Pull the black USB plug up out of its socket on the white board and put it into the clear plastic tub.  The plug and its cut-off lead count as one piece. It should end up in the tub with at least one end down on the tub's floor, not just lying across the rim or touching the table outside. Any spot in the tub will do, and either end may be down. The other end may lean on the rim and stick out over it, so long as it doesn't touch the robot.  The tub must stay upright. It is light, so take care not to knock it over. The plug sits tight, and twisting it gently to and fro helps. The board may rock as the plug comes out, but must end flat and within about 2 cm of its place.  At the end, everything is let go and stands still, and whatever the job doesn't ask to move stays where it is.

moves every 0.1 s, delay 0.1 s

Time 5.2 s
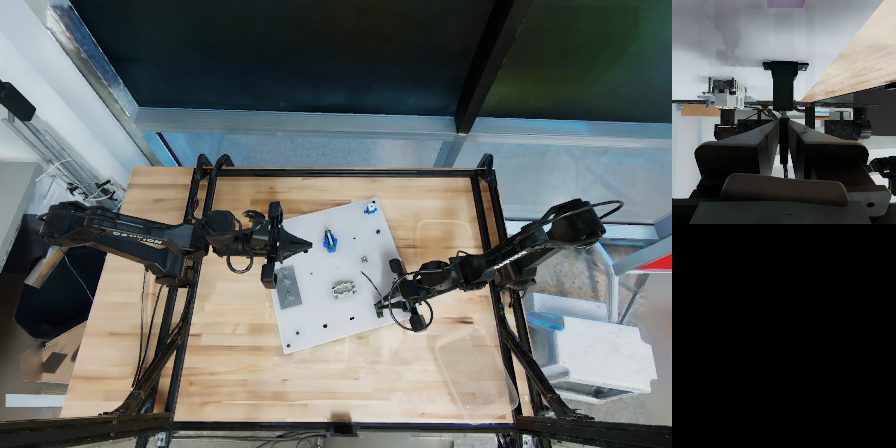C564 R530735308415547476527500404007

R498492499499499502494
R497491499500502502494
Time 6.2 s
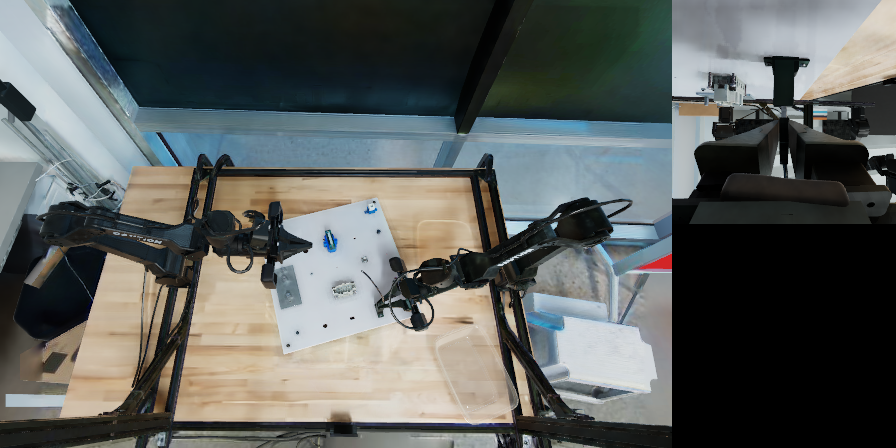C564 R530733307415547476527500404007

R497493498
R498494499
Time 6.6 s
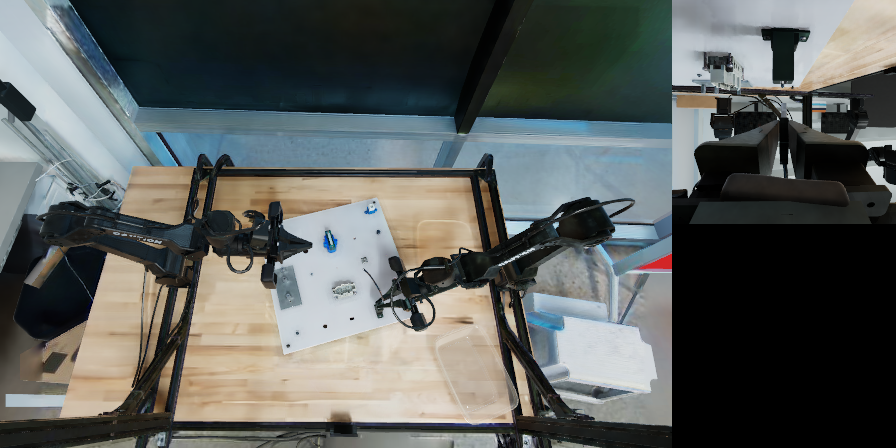C564 R529730307413543475528500404008

hold
hold
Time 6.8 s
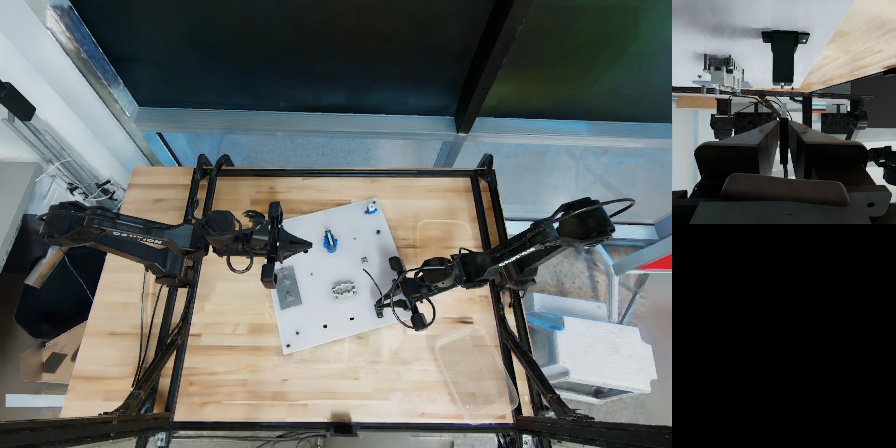C564 R529730307413543475528500404008

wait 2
R508496495501503496494
R516492491502505493494
R530489484503509487494
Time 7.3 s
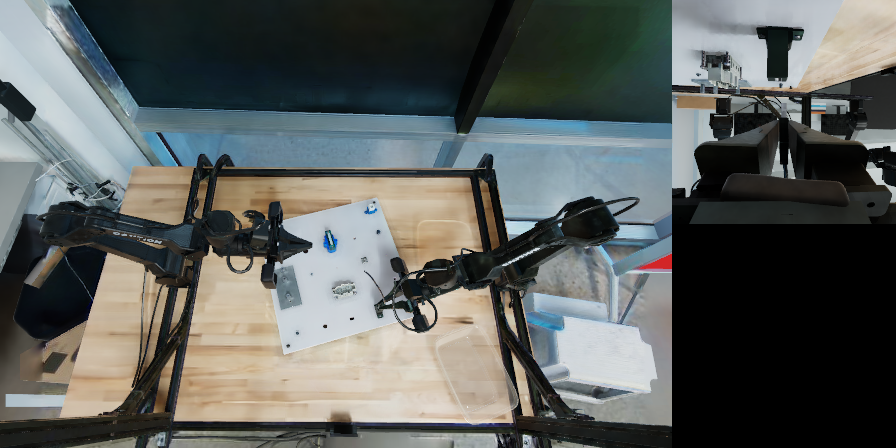C564 R532729305415549479525501403008

R540487478503511483494
R548487473503513480494
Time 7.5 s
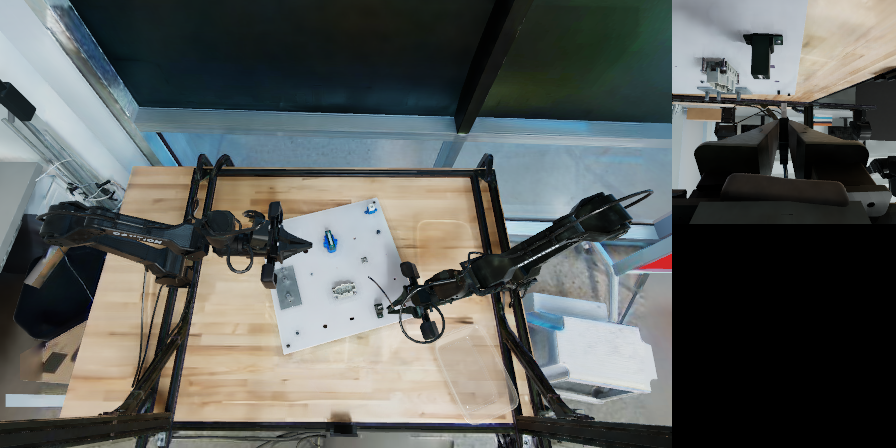C564 R540726300420558486518501402008

R552488472503514479494
R555493470502514479494
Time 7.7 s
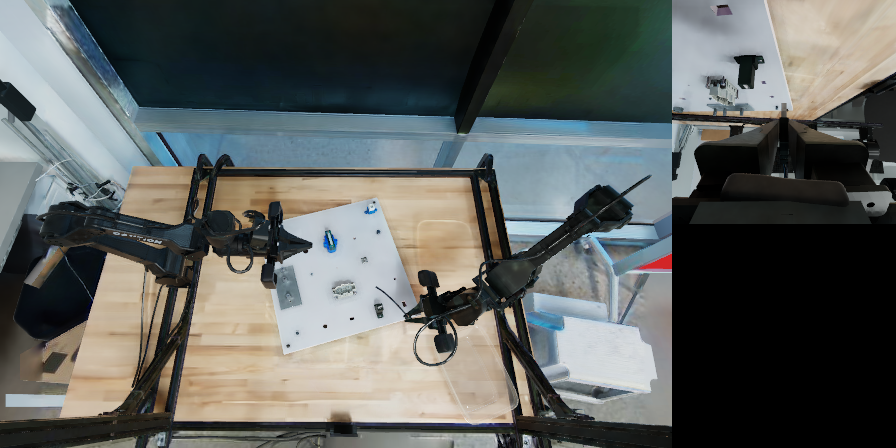C564 R548724296426567492511501401007

R555497470501514479494
R554506470500514479494
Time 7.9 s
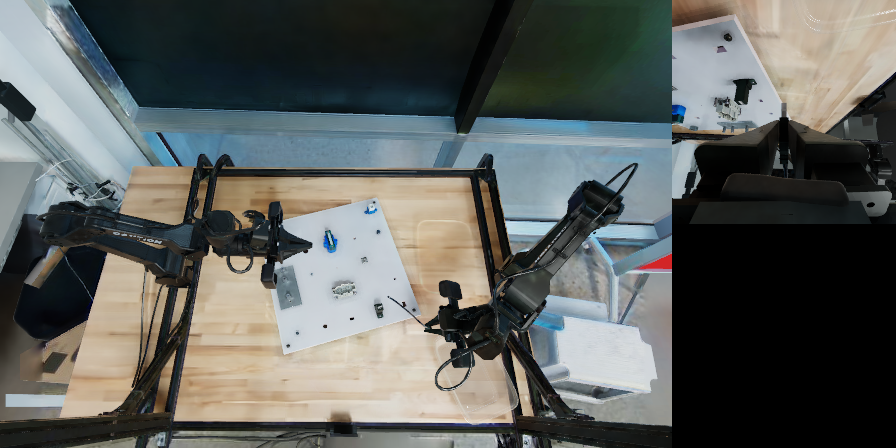C564 R562722288439579502500502400007

R554512469499514479494
R551523470498514479494
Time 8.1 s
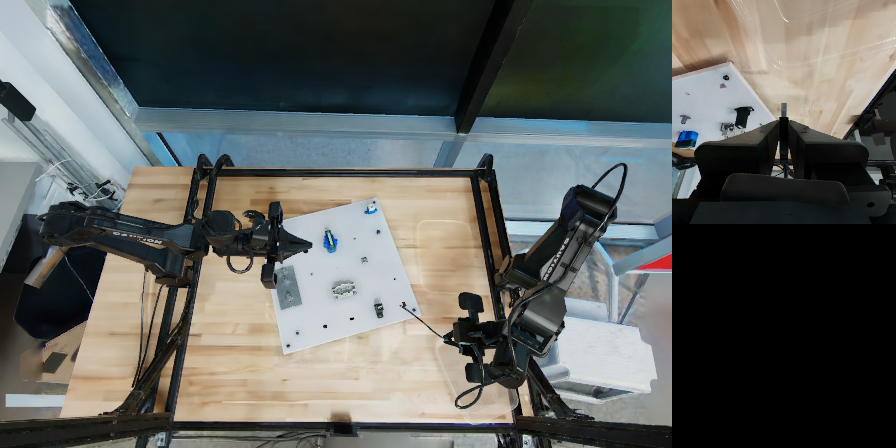C564 R570723283448585506492502400007

R548531472497514479494
R536540480496513480494
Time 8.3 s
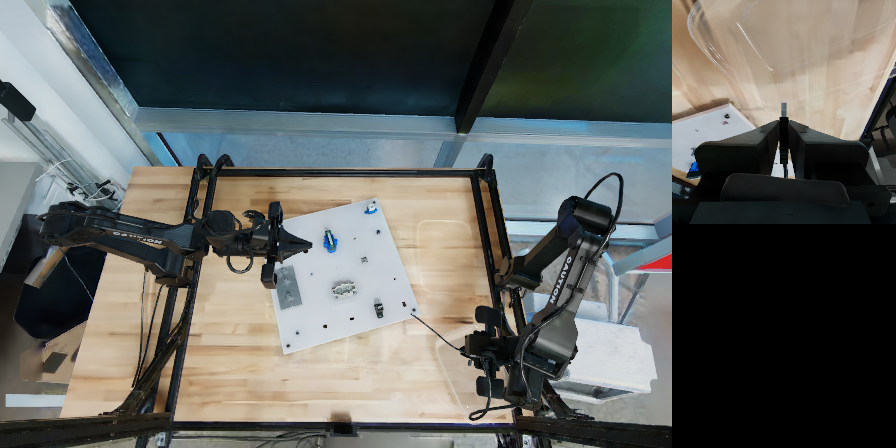C564 R582730276464593510480503402007

R527543485495512482494
R516541492496509486494
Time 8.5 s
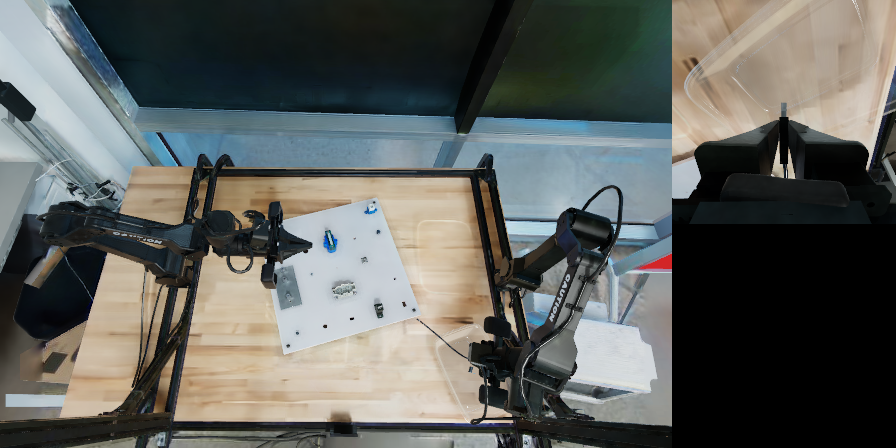C564 R587738273477597509472502404007

R510536494496507489494
R505528498498505494494
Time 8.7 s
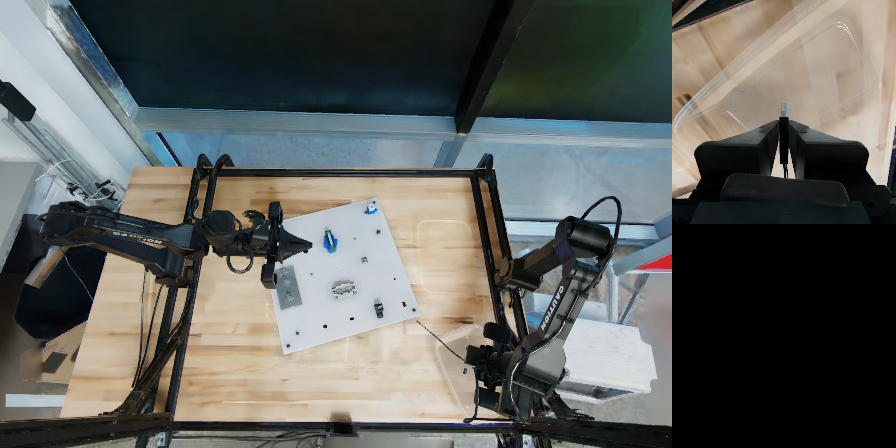C564 R590744272484598508468502405008

R503522499499502497494
R501513499
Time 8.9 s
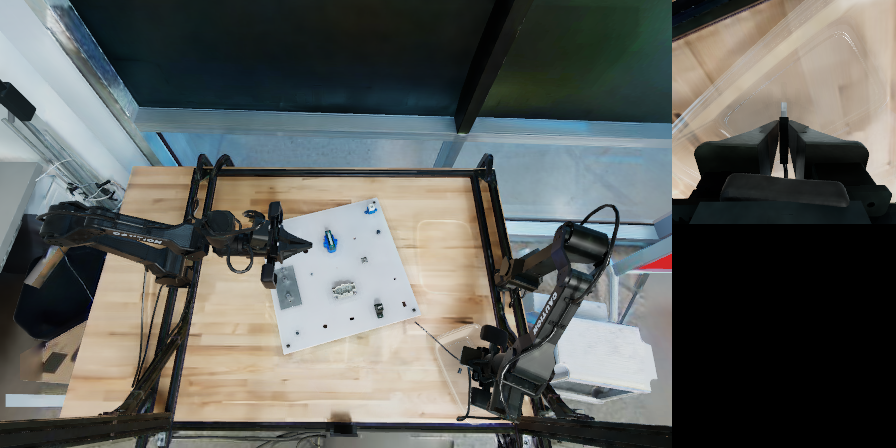C564 R590750271487599507465502406008

R500508500
R500503500
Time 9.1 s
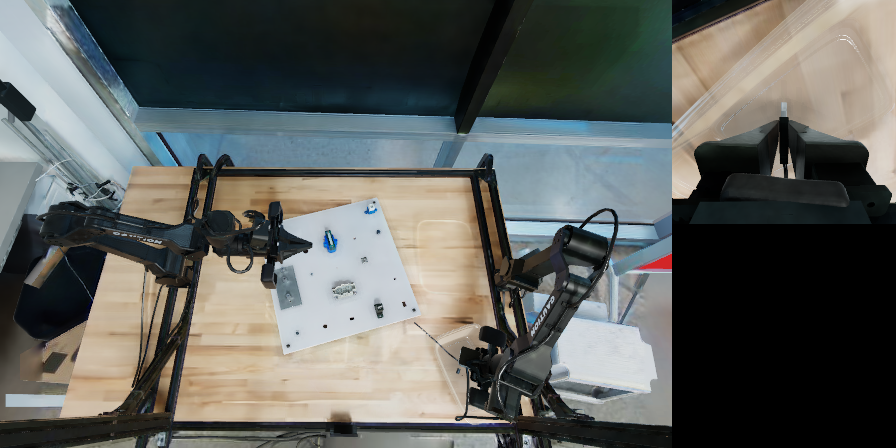C564 R590752271488599506465502406008

R501502501
hold
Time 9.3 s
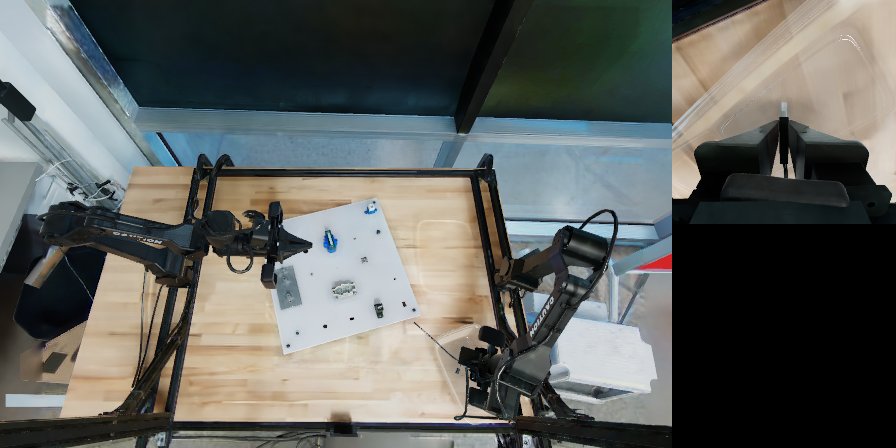C564 R590752271488599507465502406008

hold
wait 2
R500500501501500500522
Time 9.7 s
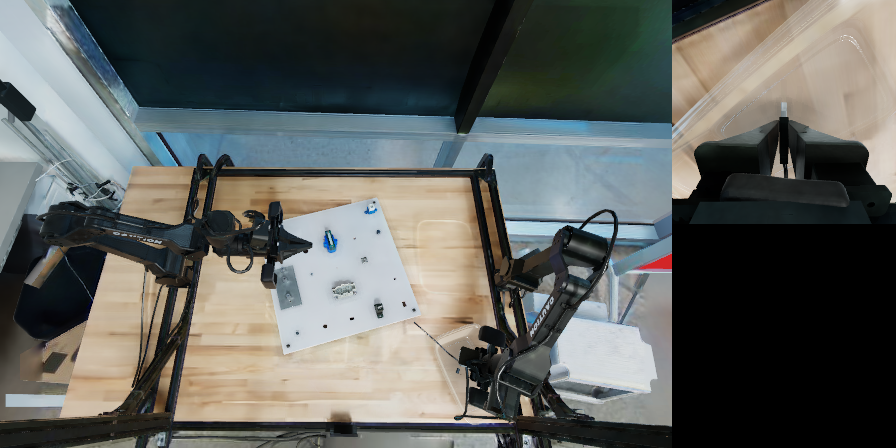C564 R590752271488599507465502406008

R500500500500500500522
R500500500500500500517
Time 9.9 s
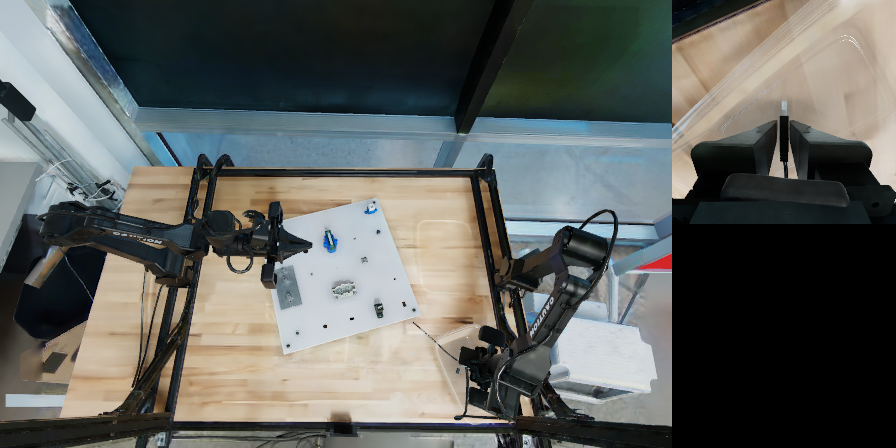C564 R591752271488599507465502406025

hold
hold
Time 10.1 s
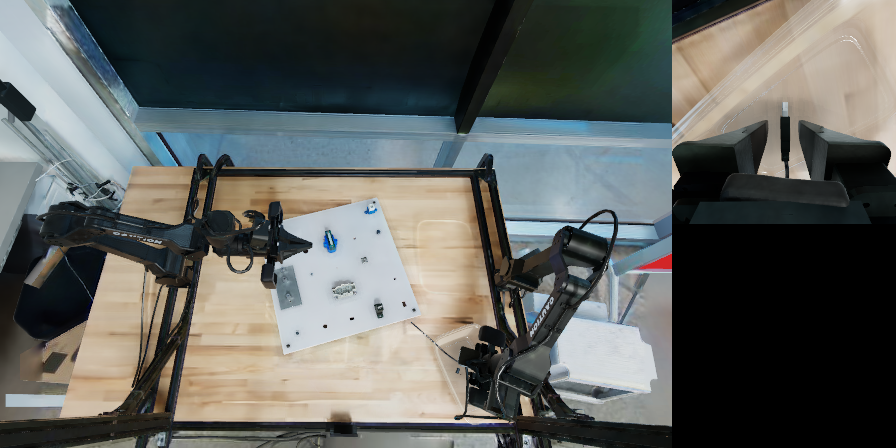C564 R591752271488599507465502406028

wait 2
R500487500
R500475500
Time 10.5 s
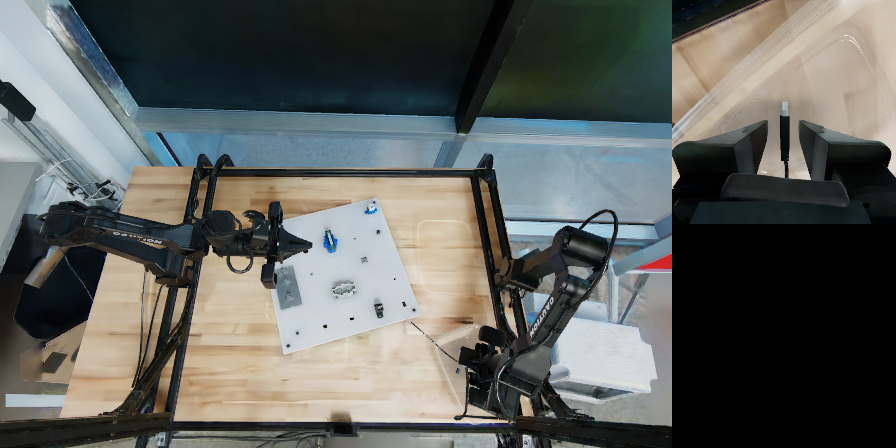C564 R590751271488599506465501406028

R500457500500500500520
R500447500500500500520
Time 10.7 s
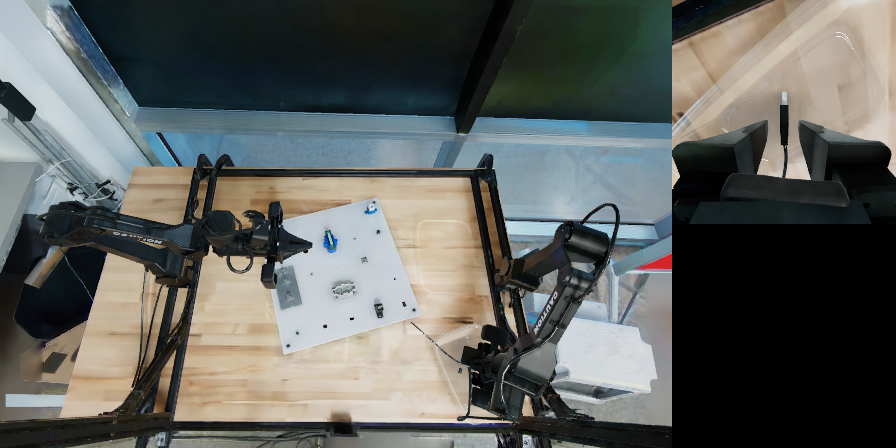C564 R590743271488599507465502406036

R500446499499500500528
R501451500500500500518
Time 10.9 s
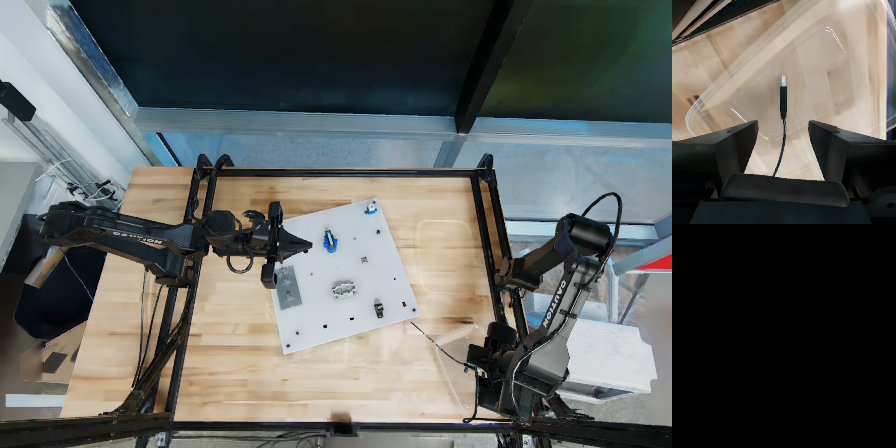C564 R590734271488599507465502406050

R501472500500500500510
R501491500
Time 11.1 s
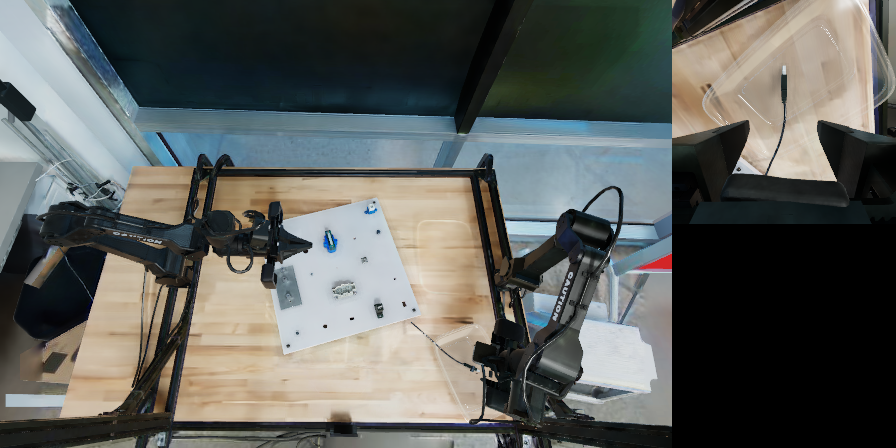C564 R590726271488599507465502406063

hold
hold
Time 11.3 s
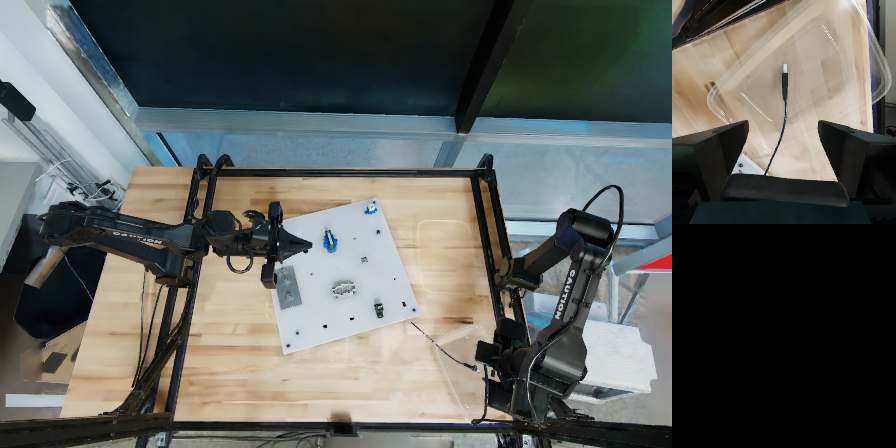C564 R590725271488599507465502406063

hold
hold
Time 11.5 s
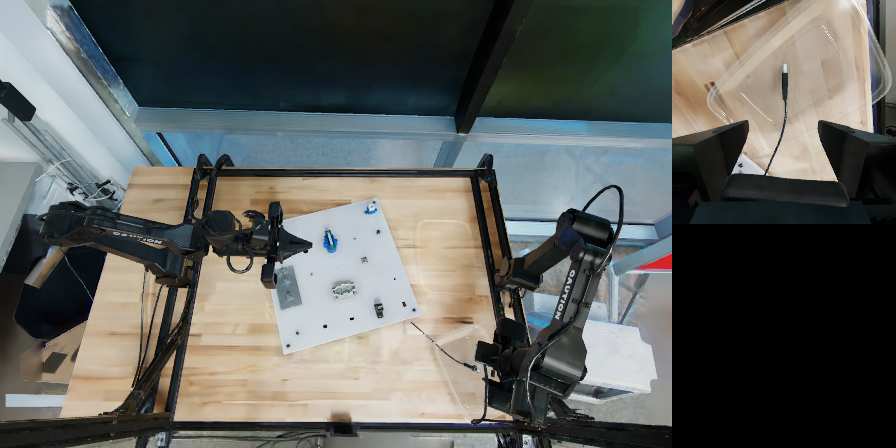C564 R590725271488599507465502406063

hold
hold
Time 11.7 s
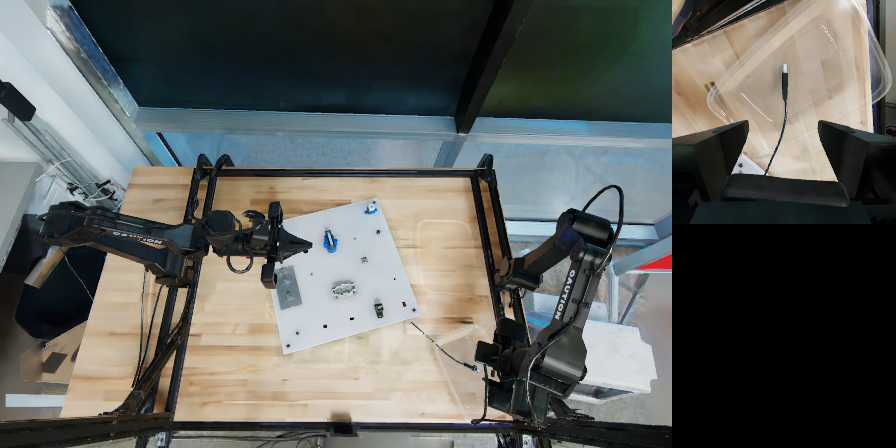C564 R590725271488599507465502406063

hold
hold
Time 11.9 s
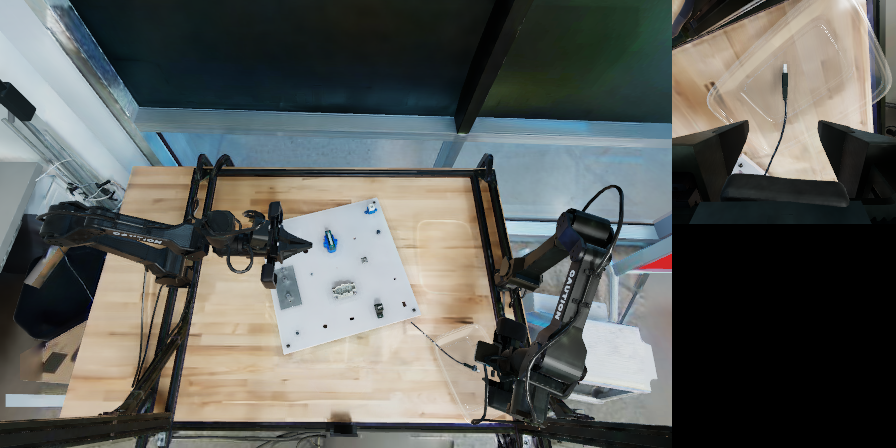C564 R590725271488599507465502406063

hold
hold
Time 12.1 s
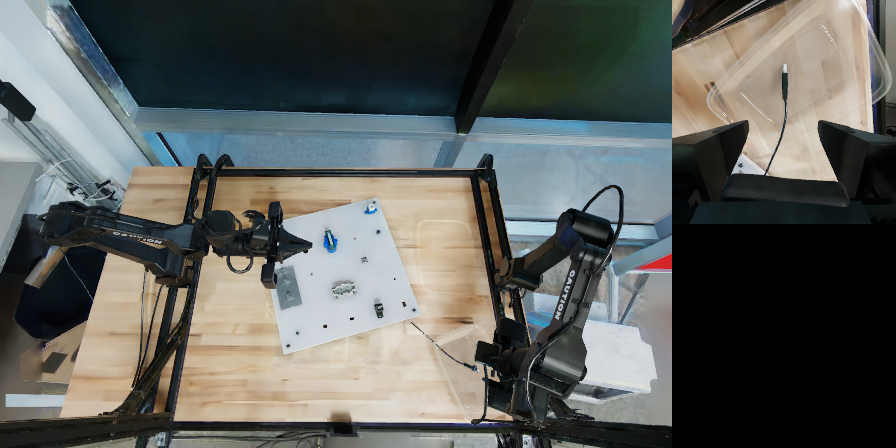C564 R590725271488599507465502406063

hold
hold
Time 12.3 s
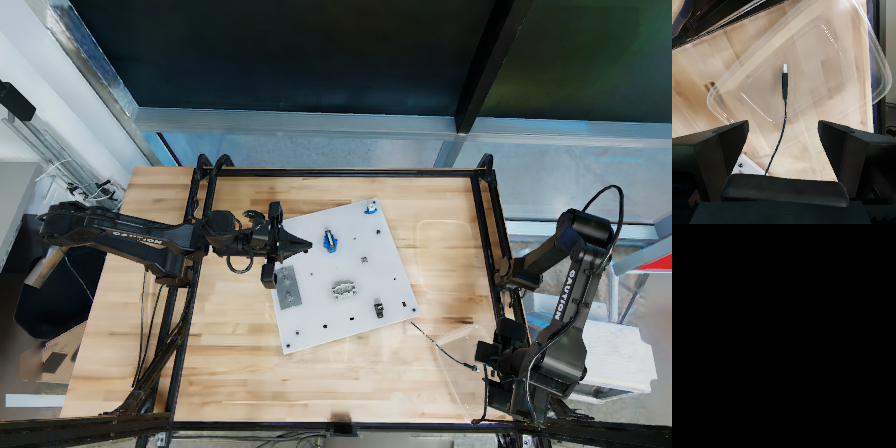C564 R590725271488599507465502406063

hold
hold
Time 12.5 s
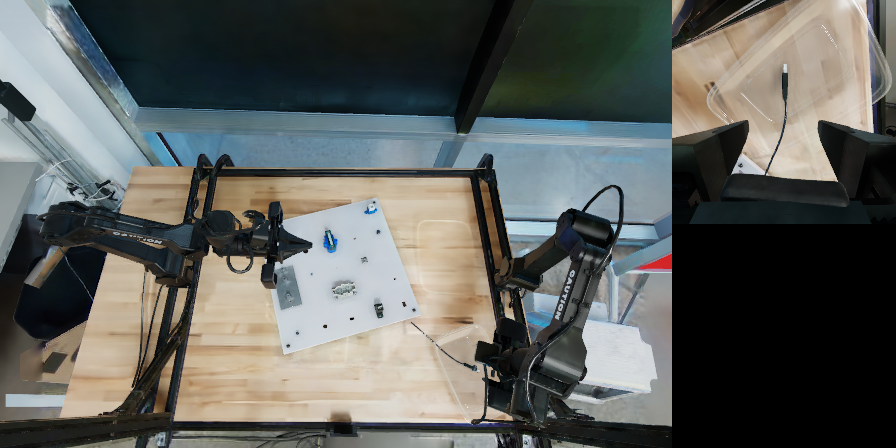C564 R590725271488599507465502406063

done
